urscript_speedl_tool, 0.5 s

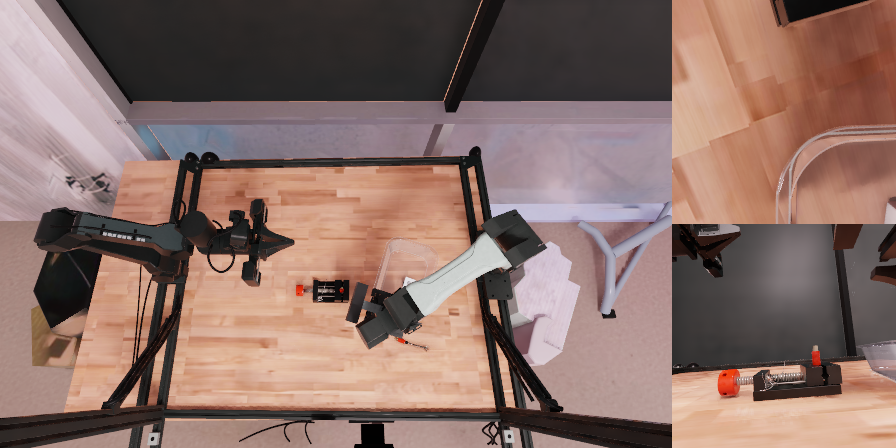R 163 1008 171, -10 97 22, 30 -18 94, 44. Camera 1068, 0 92 39, 100 0 0

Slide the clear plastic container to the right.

speedl(in_tool([0.000, 0.000, 0.008, 0.00, 0.00, 0.00]), a=5)
rq_move(112)
